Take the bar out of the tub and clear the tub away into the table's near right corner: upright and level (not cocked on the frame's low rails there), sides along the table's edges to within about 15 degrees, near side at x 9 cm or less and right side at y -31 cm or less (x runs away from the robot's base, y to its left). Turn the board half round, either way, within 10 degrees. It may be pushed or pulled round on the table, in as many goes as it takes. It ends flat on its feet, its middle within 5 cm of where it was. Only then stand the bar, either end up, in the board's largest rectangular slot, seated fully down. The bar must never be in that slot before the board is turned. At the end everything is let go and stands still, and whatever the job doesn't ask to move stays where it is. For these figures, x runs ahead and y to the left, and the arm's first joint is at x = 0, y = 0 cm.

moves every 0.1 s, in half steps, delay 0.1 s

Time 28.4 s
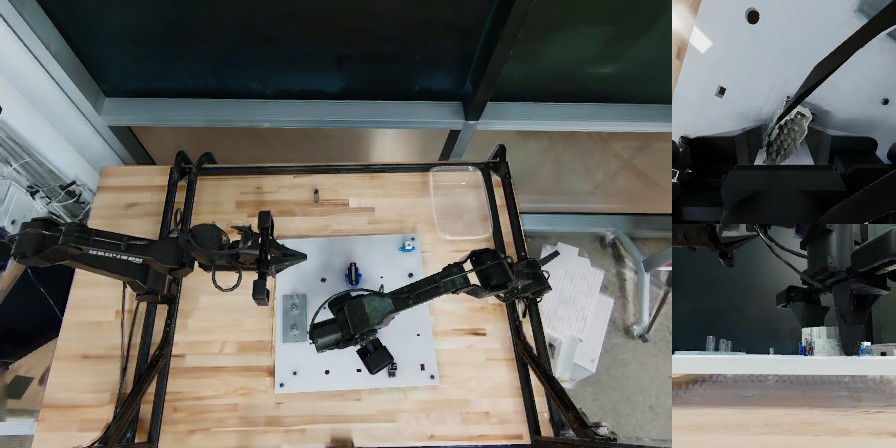C566 R515758289501600501446500584044

hold
hold
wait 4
R504494499500494498490
R508486500500488498490
R514486503500480500490
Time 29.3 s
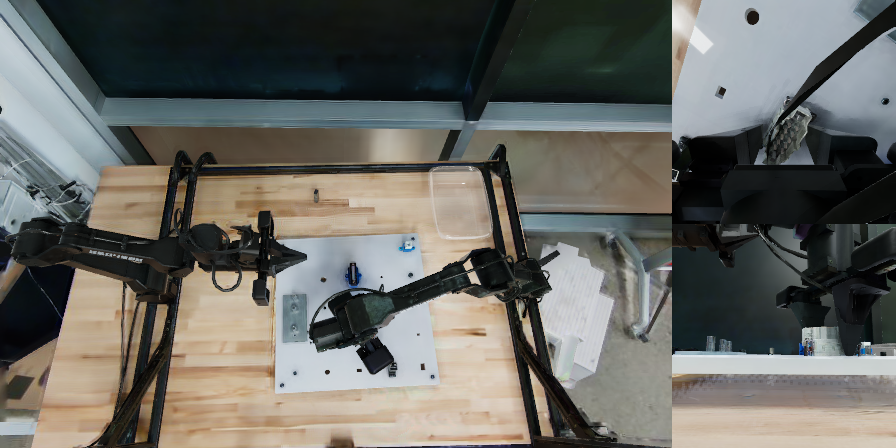C566 R516758289503600501443501582043

R516486502500472502490
R520488503500464502490
R519490505498460501490
R518490509497460503490
R518490509499460504490
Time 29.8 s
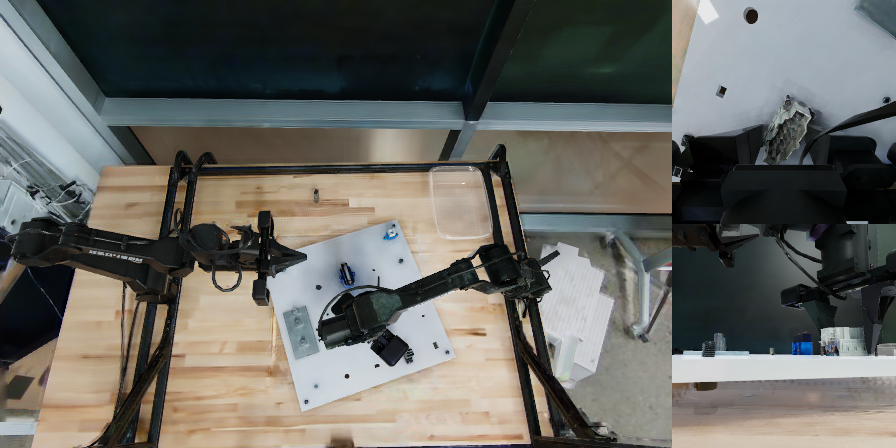C566 R522757291505600501422503563042

R518490511499460504490
R519490513499458504490
R517490515497458503490
R515490514497460503490
R514490516499460504490
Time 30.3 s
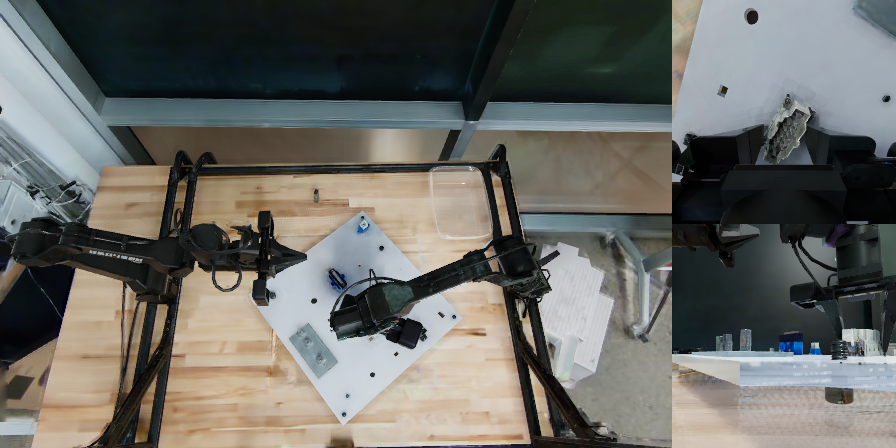C566 R528757295505600501405504532041

R514490518499458504490
R513492520500458502490
R512492519498460501490
R509492521499460504490
R509492523499458504490
